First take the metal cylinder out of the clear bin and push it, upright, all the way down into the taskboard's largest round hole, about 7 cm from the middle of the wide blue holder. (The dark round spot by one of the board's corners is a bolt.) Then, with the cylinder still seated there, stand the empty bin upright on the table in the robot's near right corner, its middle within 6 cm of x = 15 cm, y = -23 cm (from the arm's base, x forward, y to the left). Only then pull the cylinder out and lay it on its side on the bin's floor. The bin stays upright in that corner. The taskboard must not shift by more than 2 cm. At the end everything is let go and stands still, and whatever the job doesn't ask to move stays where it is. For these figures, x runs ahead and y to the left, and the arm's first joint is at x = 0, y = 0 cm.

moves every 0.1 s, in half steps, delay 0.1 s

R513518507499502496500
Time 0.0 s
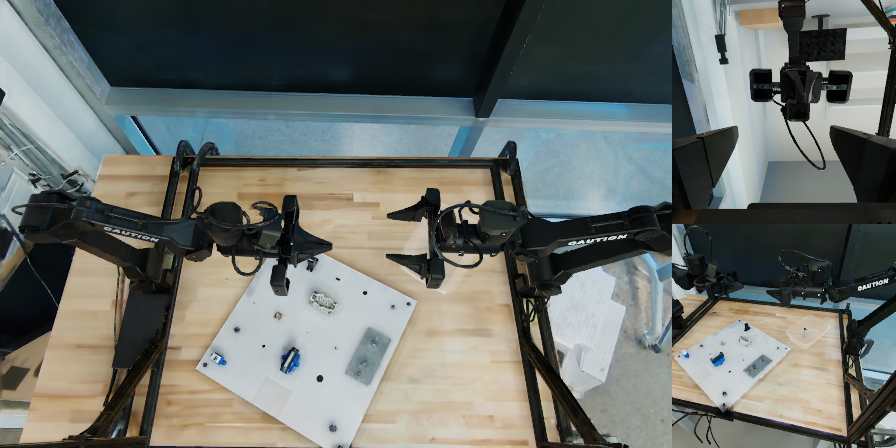C564 R523683332400504507493495400080

R526534513498504491500
R544560523498508481493
R556576528497510473493
R569594532495514464486
R576600536492518458490
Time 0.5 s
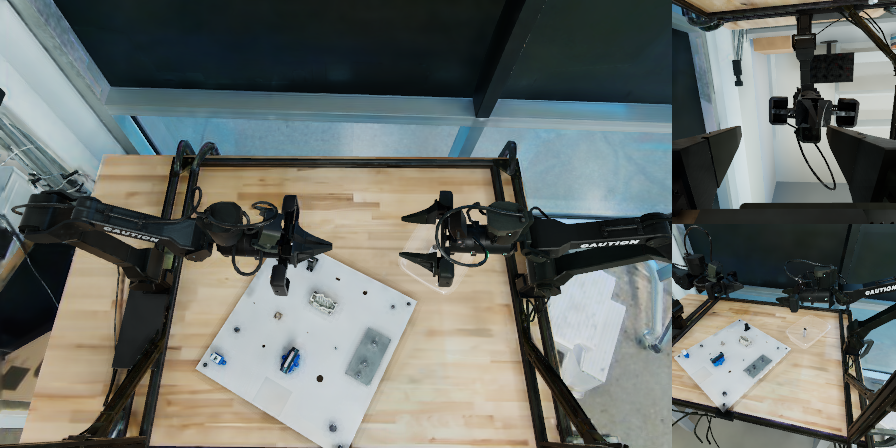C564 R531693335402515511488495401075

R578604538493520454485
R580604539493520454490
R576602536492518458485
R572602535494516460489
R560594528495514466484
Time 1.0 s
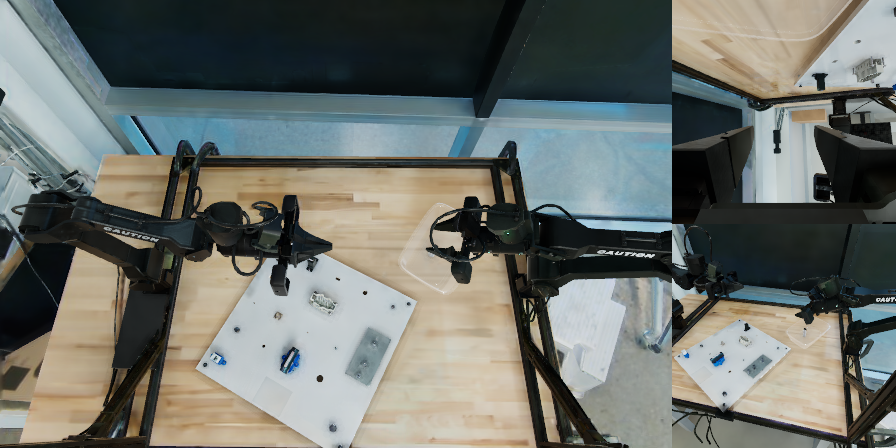C564 R553720346420554525468497405050

R547588522495510473490
R533574517498506481494
R526566513498504489500
R515550507
R509540504
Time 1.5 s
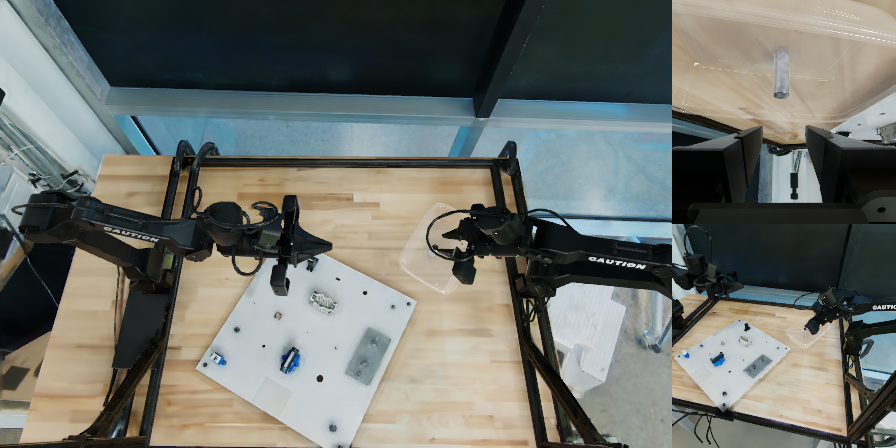C564 R564739350432568529462501408037

R504520501
R502508500
hold
hold
R491514502
R482528507
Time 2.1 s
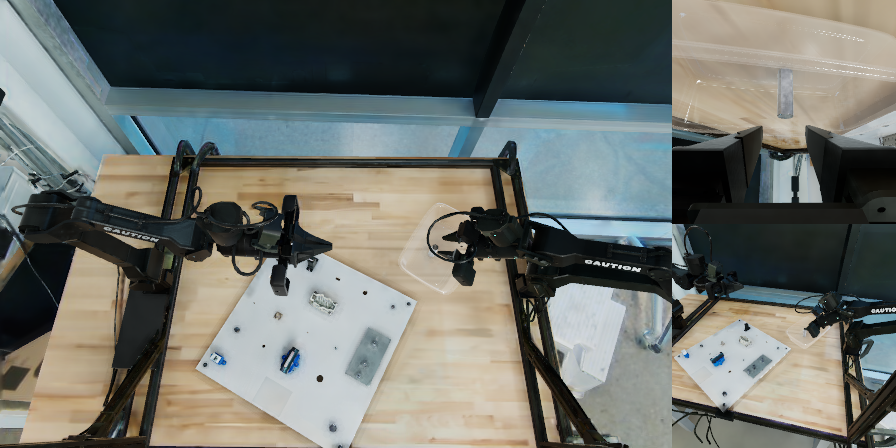C564 R564743351432567529462501408037

R482532511
R484530509
R487522505
R489516504
R496510501500502500464
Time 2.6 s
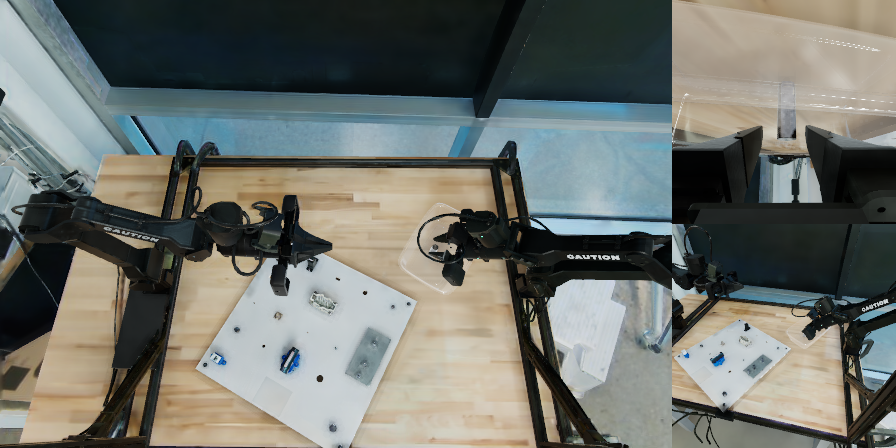C564 R560750353432567529462501408037

R500504500500502500464
R500502500500500498477
R502502500500500498486
R500500500500500500486
R500502500498500500486
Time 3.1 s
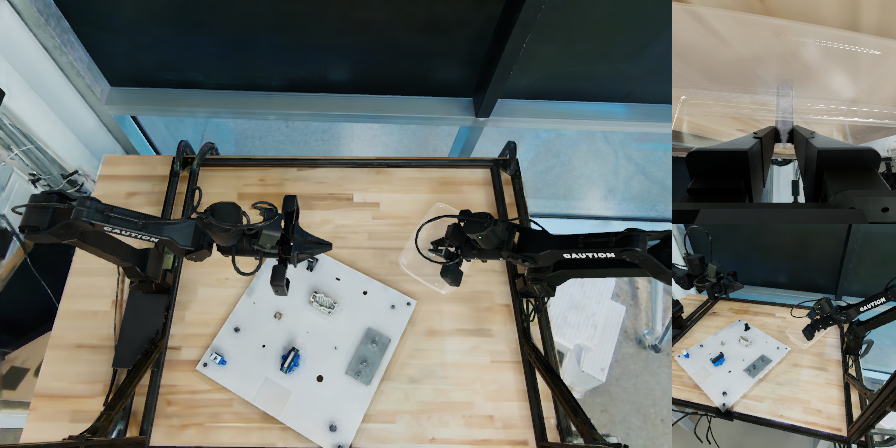C564 R560750353432568529462501408016

R502502500
hold
hold
hold
hold
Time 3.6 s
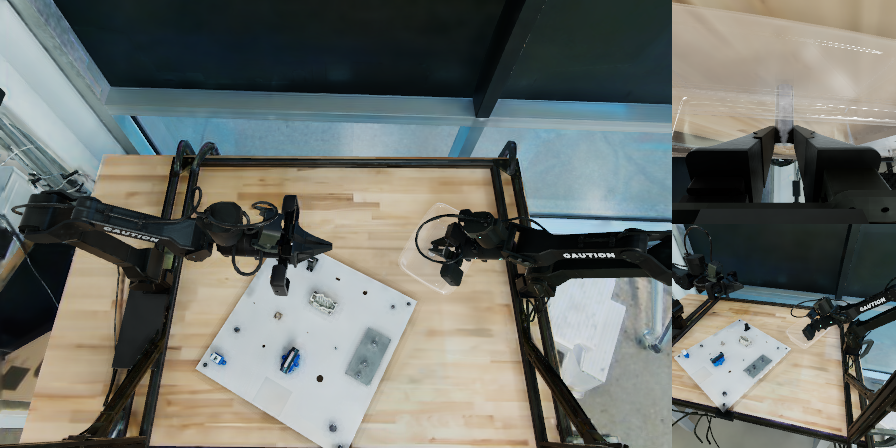C564 R560750353432568529461501408016

R498478498
R499454496
R493418493502496500490
R490398488502492500490
R464410456500484498490
R437430428499480496490
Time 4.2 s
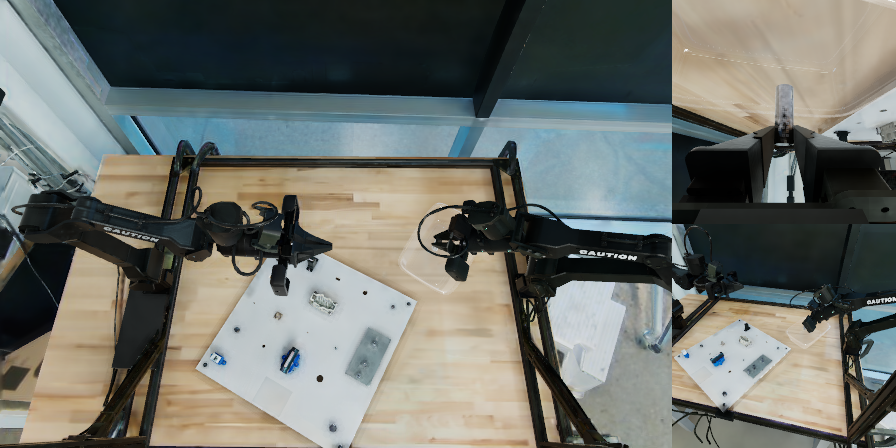C564 R558735350432569525466501406016

R419464408499476494490
R413492405500476492490
R410500400500472492490
R408498400499472494490
R408498398499470494490
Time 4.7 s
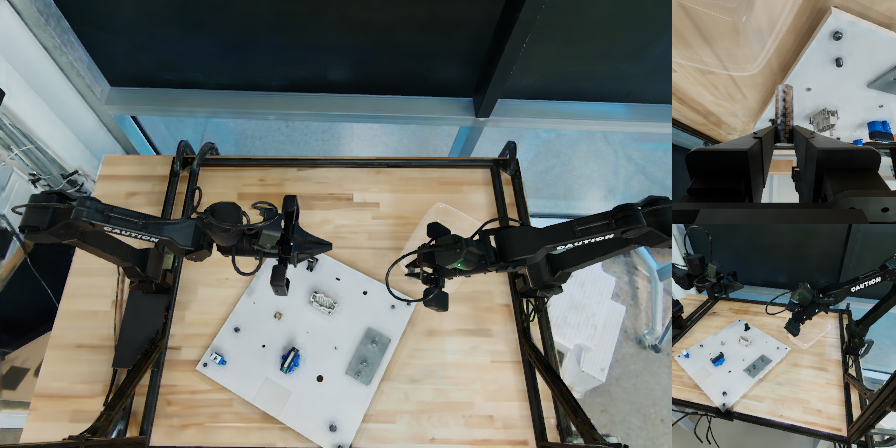C564 R537729327433574510488503401016

R410498398500470492490
R410498398500468492490
R410496398500468492490
R412498399502470492490
R412496399502472492490
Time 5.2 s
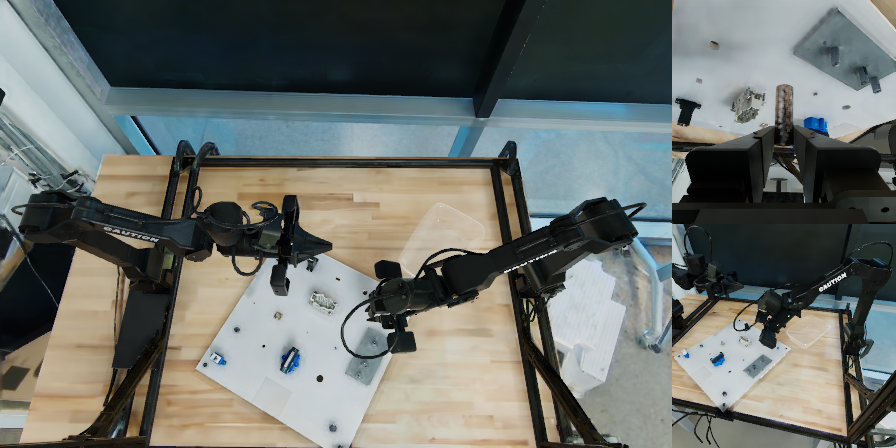C564 R517730305438578494512503401016

R414498403499474494490
R417498406499474496490
R428514420499480496490
R438528432501484496490
R457542450501490496490
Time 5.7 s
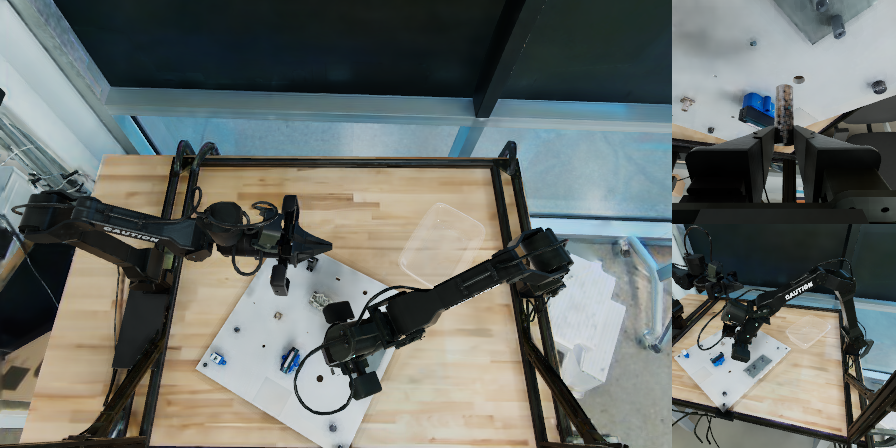C564 R495733280446582481535501406016

R468544465500492498490
R480538480
R485530485
R491514492
R496502497
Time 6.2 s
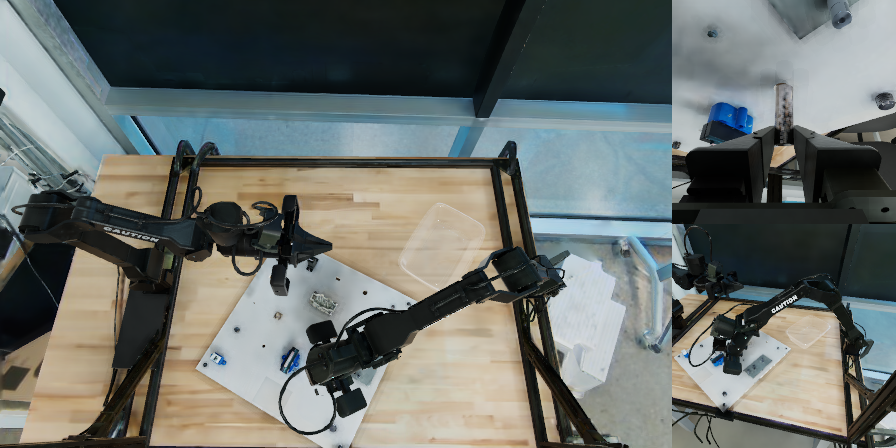C564 R489743273449583479539501408016

hold
hold
hold
R498496498
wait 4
R497502504
R495502503498500502490
R498504502
R500508502
R500508500
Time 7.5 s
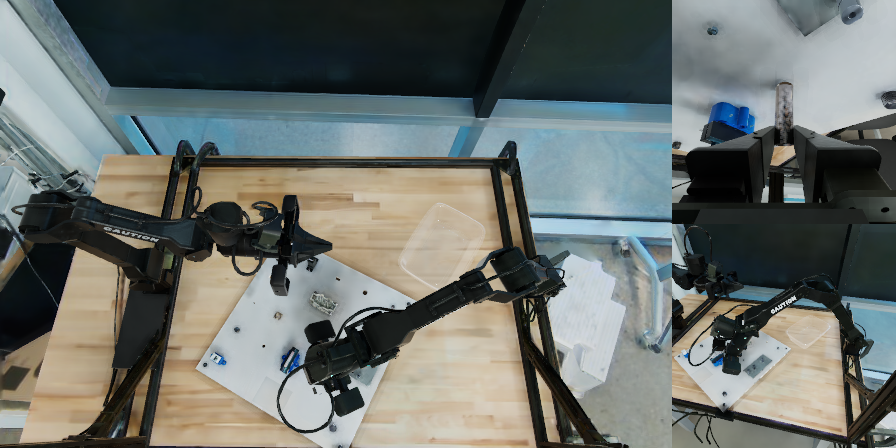C564 R488744274448582478539501408016

R498508498
R495506497
R493506496
R498502498496500511490
R506502501491500523490
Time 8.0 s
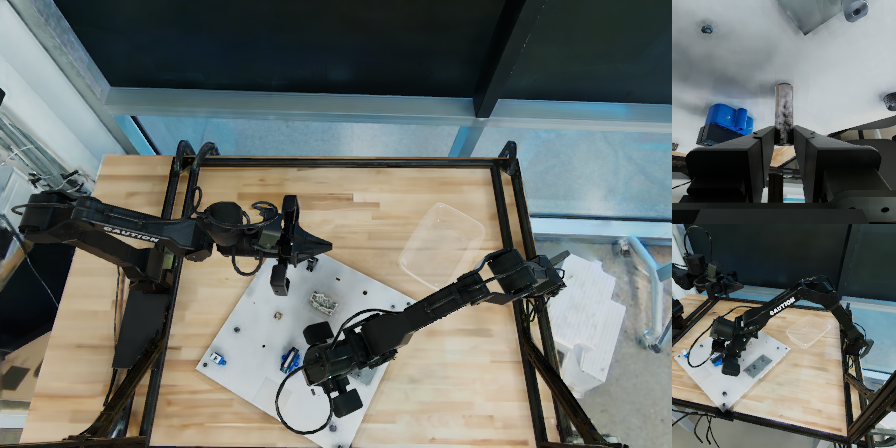C564 R487745273448582478539500408016

R507504504493500517490
R506504501493498515490
R505502503492500519490
R509506504492500519490
R504506501496500509490
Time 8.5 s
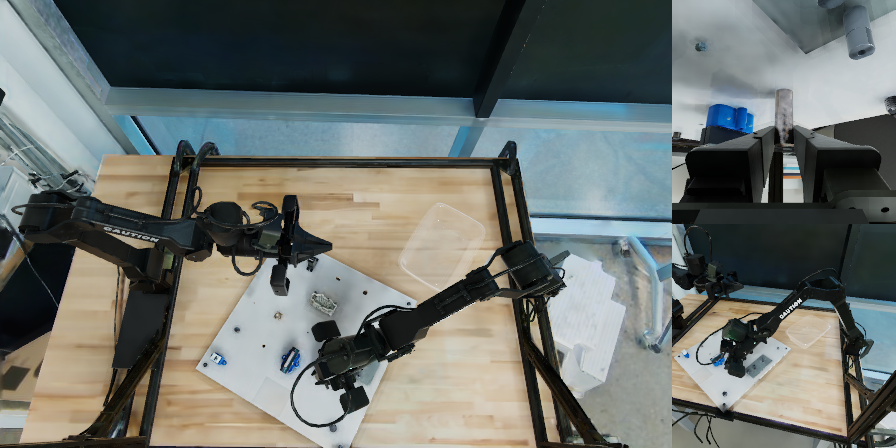C564 R488745274434570472539500408016

R502512500
R500512500
R502512498
R502514500
R500514500
